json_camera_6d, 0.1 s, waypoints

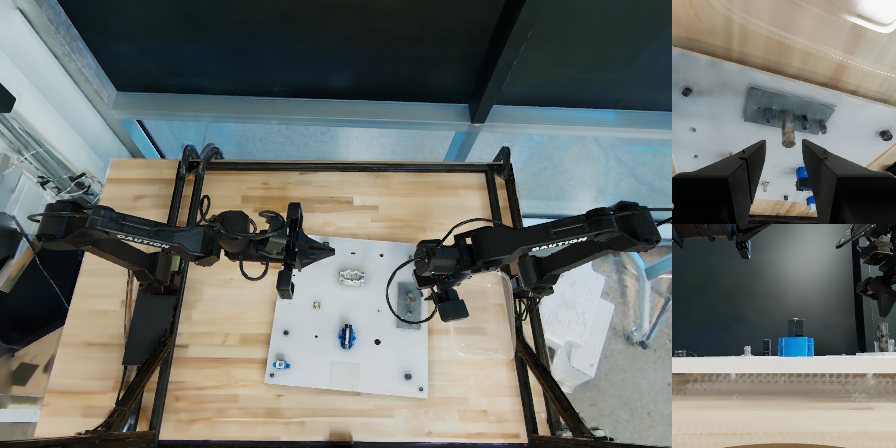R 212 157 970, -31 49 82, 22 87 -44, 33. Camera 1059, 1 -42 -91
{"arm": {"position": [0.212, 0.157, 0.970], "rotation": [0.924, -0.042, 0.379, 0.219, 0.873, -0.437], "gripper": 0.033}}

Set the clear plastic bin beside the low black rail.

{"arm": {"position": [0.312, 0.112, 0.992], "rotation": [0.966, 0.154, 0.208, 0.007, 0.789, -0.615], "gripper": 0.040}}
